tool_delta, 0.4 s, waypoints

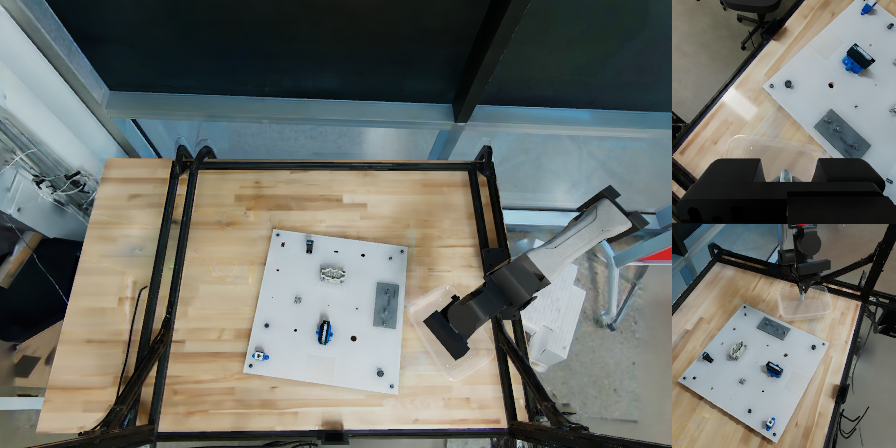R 276 903 131, -37 88 -28, -61 0 79, 13. Camera 1052, 2 92 39, 100 -3 0

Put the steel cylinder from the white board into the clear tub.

R445482539503498493487
